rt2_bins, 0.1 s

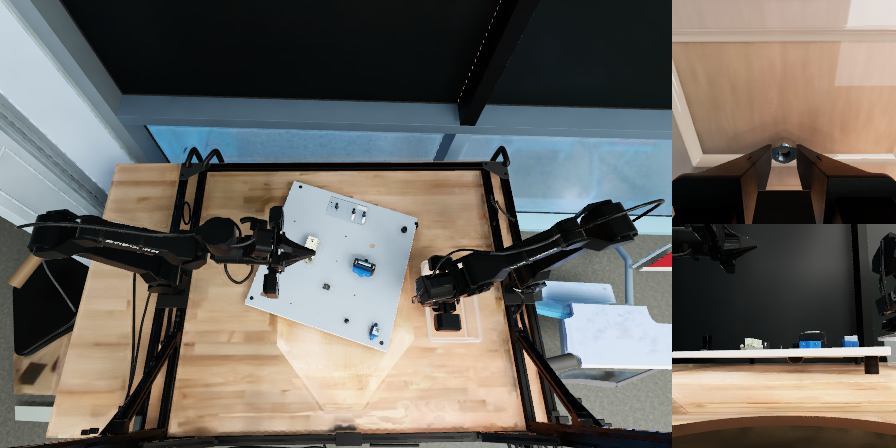R 224 47 16, 18 0 -98, 0 100 0, 19. Camera 494 298 1048, -1 -41 -91, -100 0 2

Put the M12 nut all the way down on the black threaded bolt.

0 128 128 137 128 127 128 255
